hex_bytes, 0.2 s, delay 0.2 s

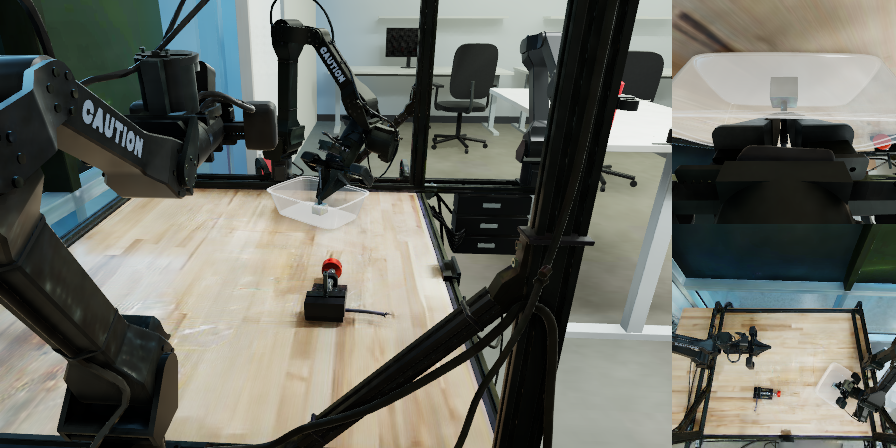R -32 369 1043, -47 70 -54, 77 3 -64, 6. Camera 414, 0 39 92, 100 0 0

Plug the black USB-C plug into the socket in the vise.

7557FD7567F87FE805FFF
